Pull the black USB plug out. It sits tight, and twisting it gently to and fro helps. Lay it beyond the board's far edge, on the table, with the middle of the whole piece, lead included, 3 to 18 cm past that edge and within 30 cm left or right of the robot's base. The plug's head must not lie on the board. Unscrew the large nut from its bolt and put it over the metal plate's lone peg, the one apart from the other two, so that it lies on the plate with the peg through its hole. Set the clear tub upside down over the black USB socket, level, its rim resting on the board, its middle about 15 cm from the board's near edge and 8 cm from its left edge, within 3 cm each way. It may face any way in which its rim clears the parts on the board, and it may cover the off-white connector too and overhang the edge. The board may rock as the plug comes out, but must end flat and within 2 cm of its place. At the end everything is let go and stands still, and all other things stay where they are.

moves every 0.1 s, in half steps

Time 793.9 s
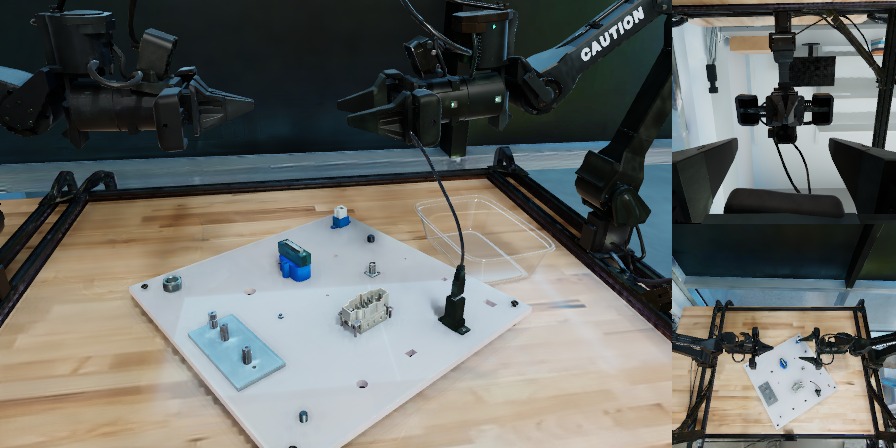C526 R503535410401508485515498401080

R511510494500496498492
R520518489503492496492
R536534479503486492487
R547544473506482489491
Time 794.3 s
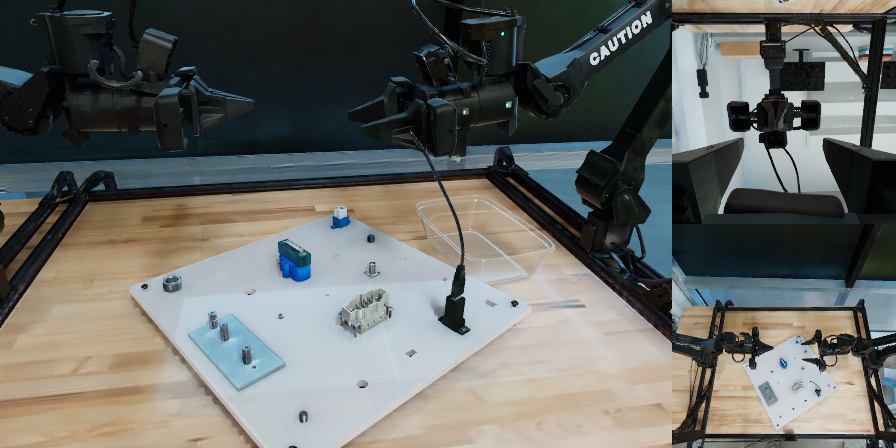C526 R508539408403511479521499402067

R542542474505484491495
R542540474505484491492
R547544473504482490492
R551548471504480488495
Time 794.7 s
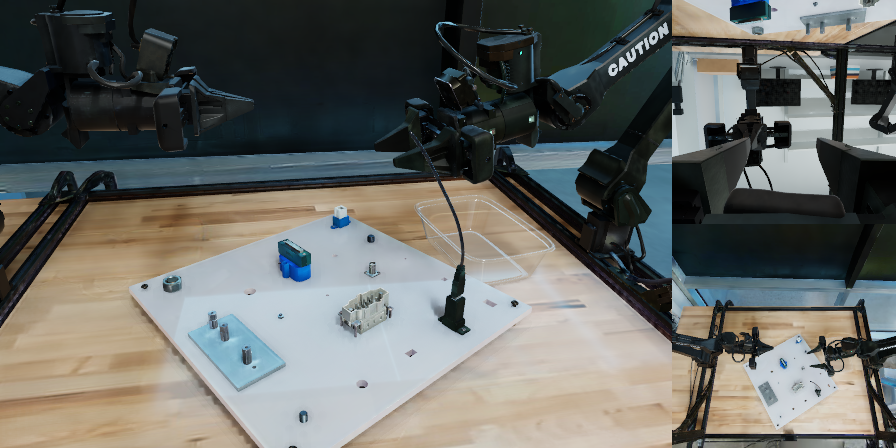C526 R517548402407518468533500406058

R551548469506480489491
R551548469506482489492
R551546471506482489495
R551548469506480489493
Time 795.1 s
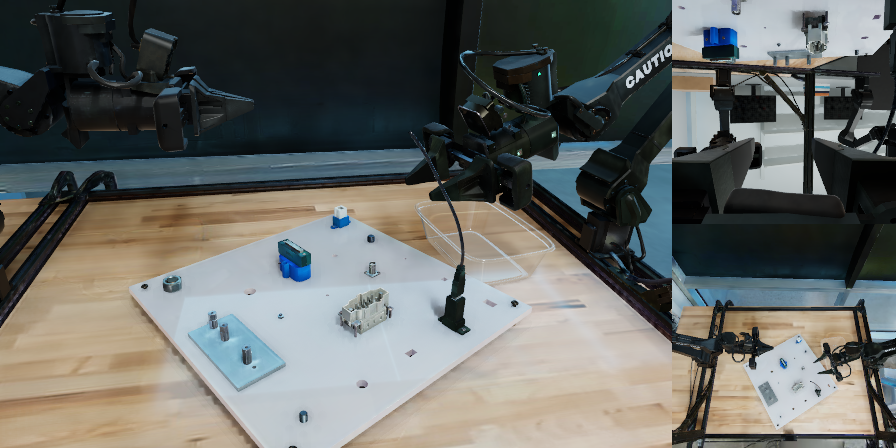C526 R528557396414527457545500411049

R551548469505480491493
R549546471504482490500
R542546464503484494500
R533544459501484496500
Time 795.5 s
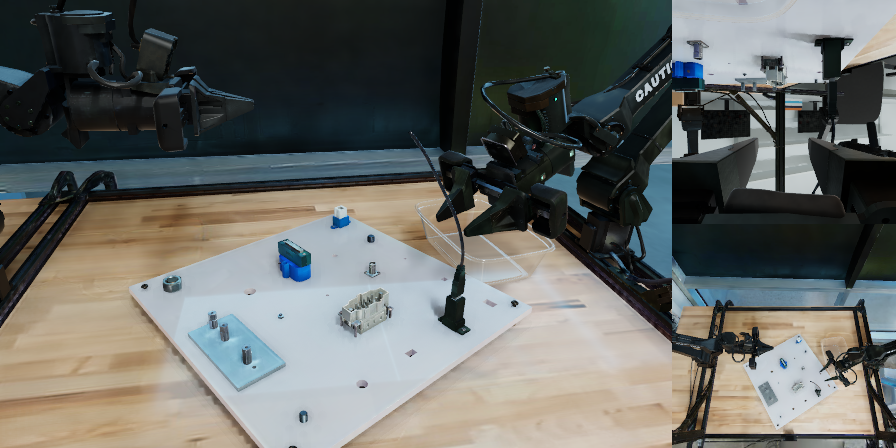C526 R537566389422532446557500418044

R524534463500488500500
R513528468498492502500
R507524471498494502500
R502516476497496504500
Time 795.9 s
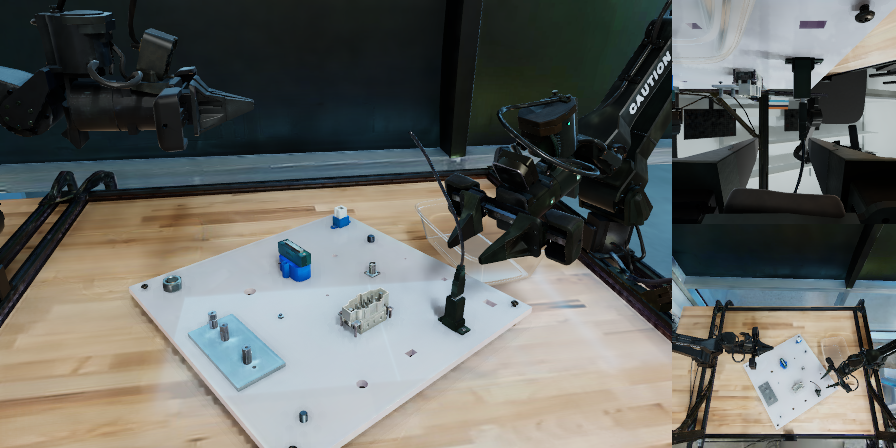C526 R539571382425530441562500421044

R503514478497496504500
R503512482
R502508488
R501506492498498502500
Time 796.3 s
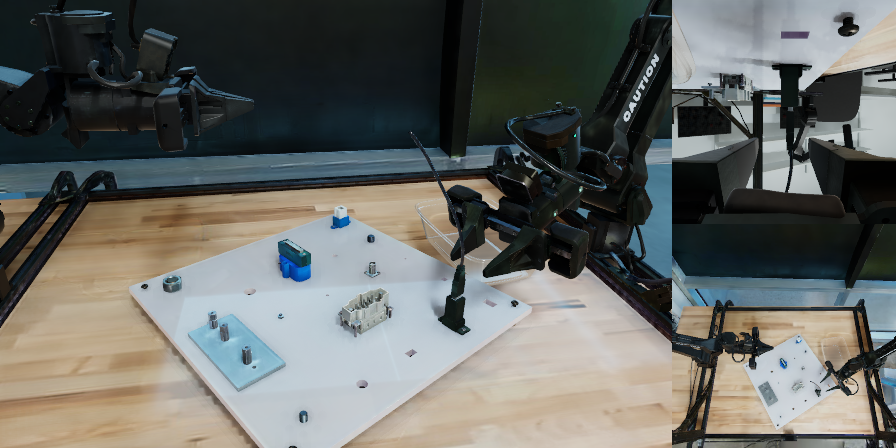C526 R540573379425529440563500422044

R501510492
R502508490
R502508488500498500500
R501508492
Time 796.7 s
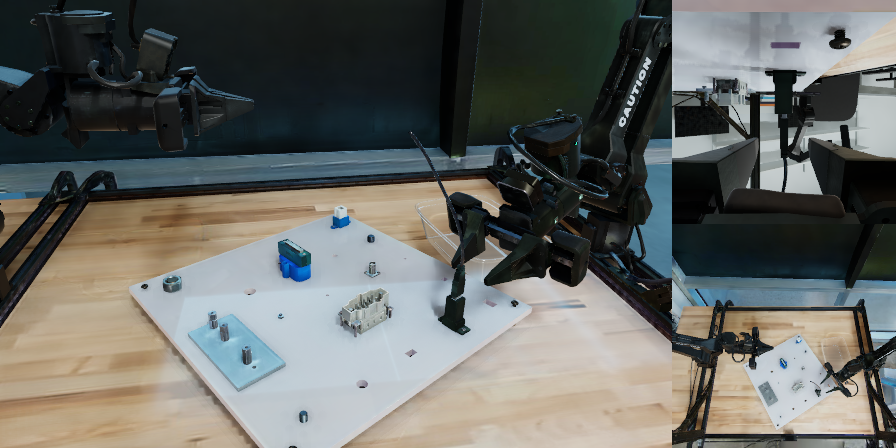C526 R540575377426528439564500423044

R501504496
hold
hold
hold
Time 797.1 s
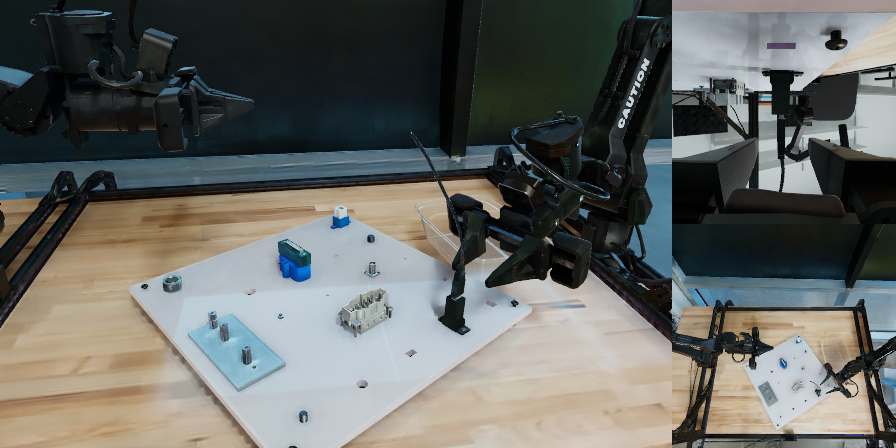C526 R540575377426527438564500423044

R495502495498500502485
R489504492497500504485
R478504486495500507484
R471506481493498509491
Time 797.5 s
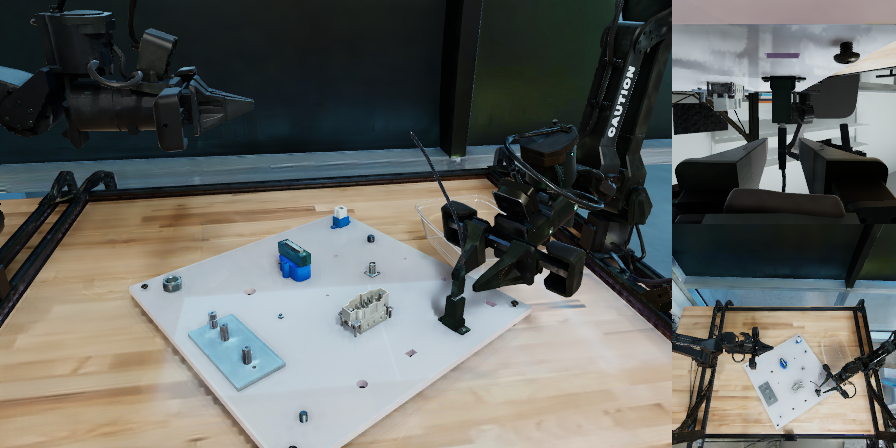C526 R537577375425524438564500423025

R474504482493498507495
R482504487495500505500
R493504493500500502477
R496498497500500502477
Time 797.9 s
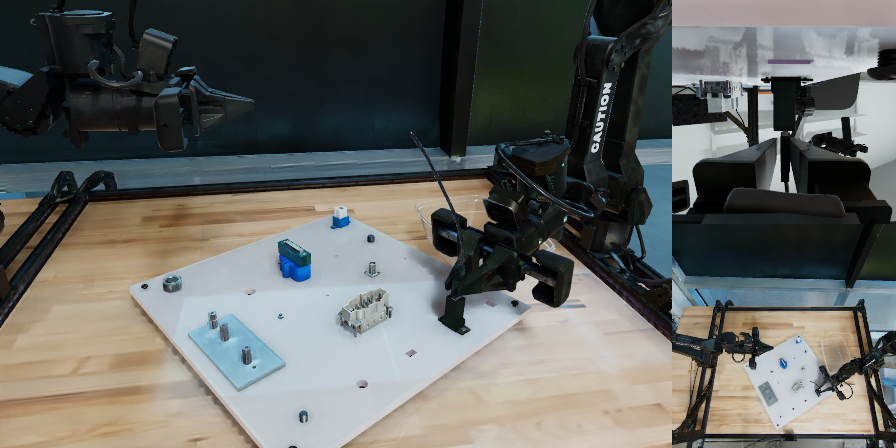C526 R534577373425520437564500423009

R498498500500500500489
R500500500500500500493
R500500500500500500493
R500500500500500500493
R500498498500490500493
